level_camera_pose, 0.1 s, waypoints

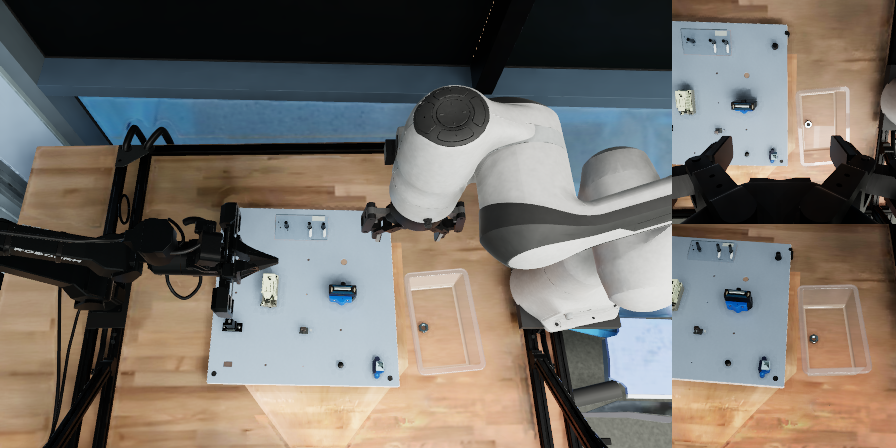R 118 740 298, 1 100 2, 100 -1 1, 85. Camera 1080, 1 92 39, 100 -1 0
R530685325501600502600499501085

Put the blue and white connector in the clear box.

R529694318
